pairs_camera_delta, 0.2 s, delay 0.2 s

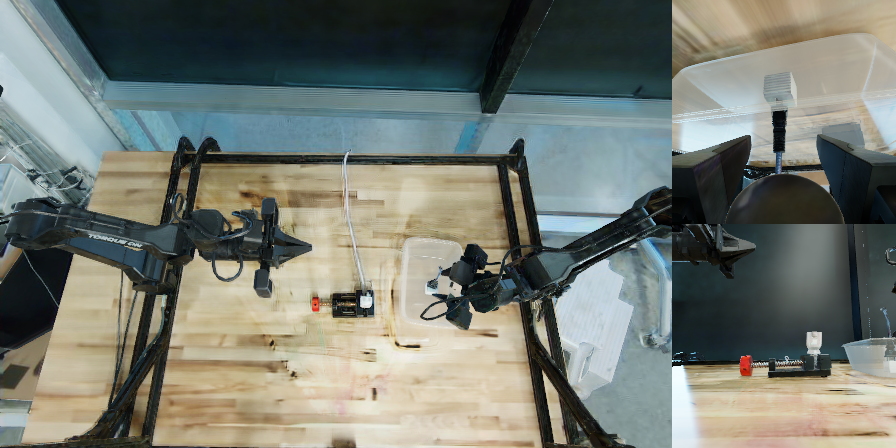R 245 142 1003, -64 7 76, -37 84 -39, 53. Camera 1040, 0 -41 -91

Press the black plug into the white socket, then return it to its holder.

position x=-8 y=+2 z=+12 rotation rx=+0.1 ry=-0.2 rz=+0.0 grip=-22
